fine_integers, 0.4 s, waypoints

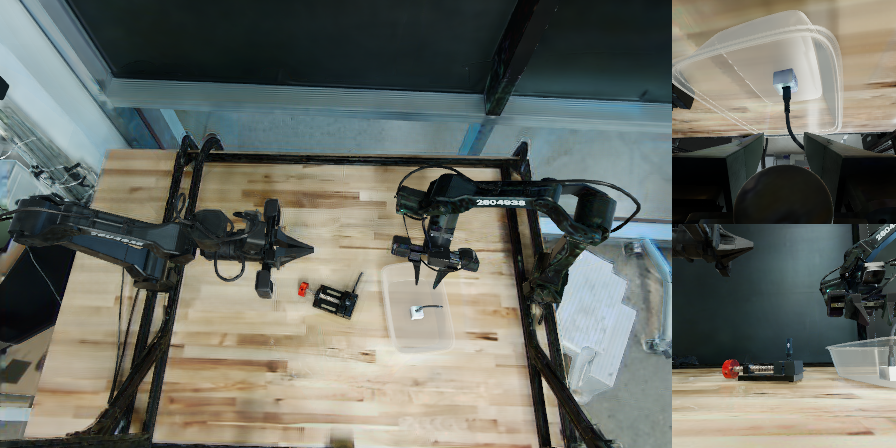R 284 10 109, 14 69 -71, -98 18 -2, 36. Camera 471 300 1057, 2 -41 -91, -100 -3 -1
28355,1004,10852,-15837,18792,6244,3647

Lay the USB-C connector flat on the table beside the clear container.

28680,5605,5402,-16735,18708,6609,3600
